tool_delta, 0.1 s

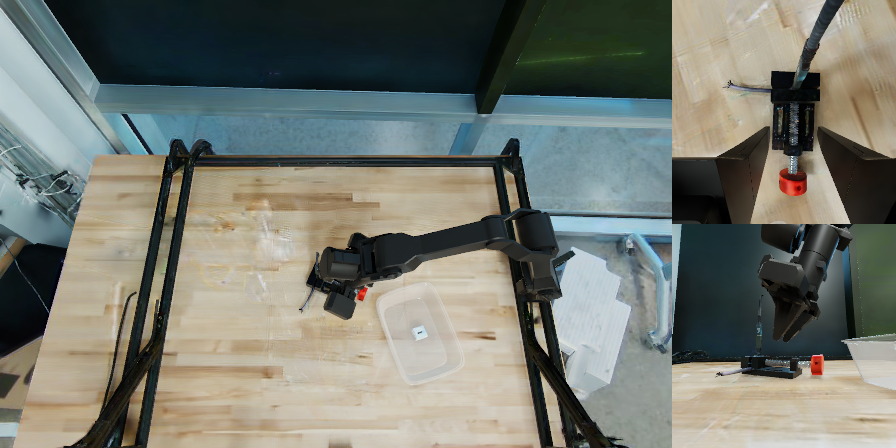R 8 965 306, -39 91 15, 35 0 94, 44. Camera 1039, 0 91 42, 100 0 0

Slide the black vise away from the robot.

R476502504500502501501
